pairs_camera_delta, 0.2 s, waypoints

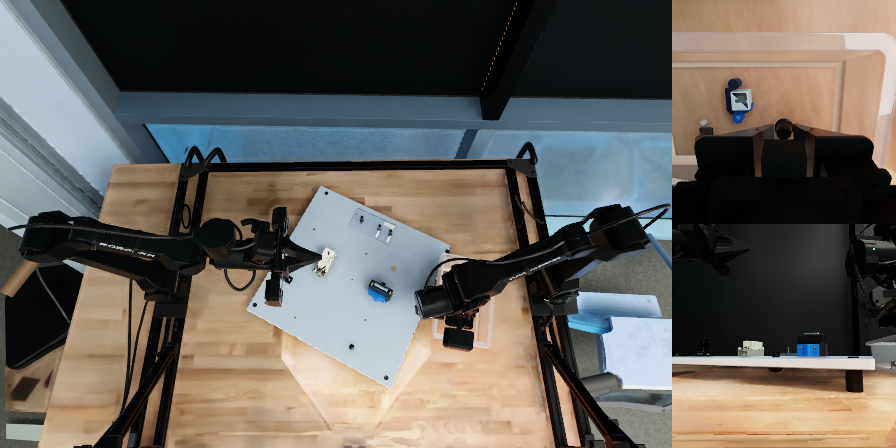R 286 212 1021, 13 44 89, -21 89 -41, 15. Camera 1054, -2 -43 -90

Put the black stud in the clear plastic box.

position x=+0 y=+4 z=+6 rotation rx=-0.2 ry=-0.1 rz=-0.5 grip=-15
